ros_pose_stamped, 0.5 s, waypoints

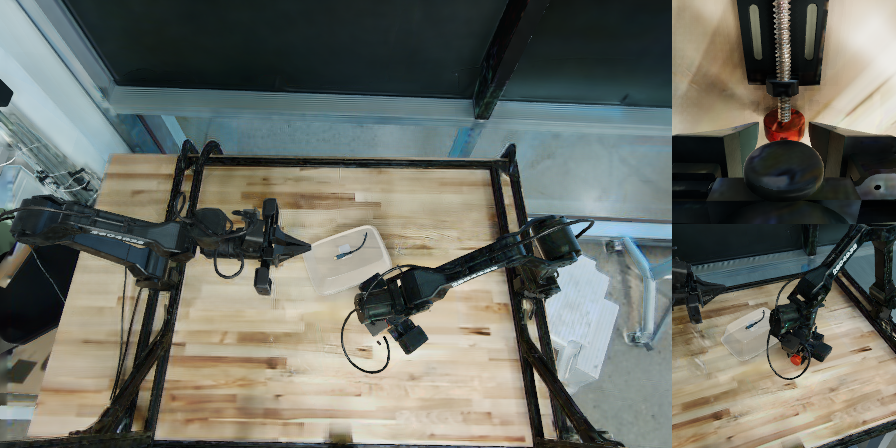R 361 93 29, 17 6 -98, -60 80 -5, 44. Camera 474 298 1026, 1 -42 -91, -100 -2 0
pose: {position: {x: 0.3615, y: 0.0926, z: 0.0290}, orientation: {x: -0.315, y: 0.945, z: 0.003, w: 0.089}}
gripper: {position: 0.0442}

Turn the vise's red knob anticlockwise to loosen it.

pose: {position: {x: 0.3581, y: 0.0966, z: 0.0282}, orientation: {x: -0.322, y: 0.898, z: -0.249, w: 0.167}}
gripper: {position: 0.0418}
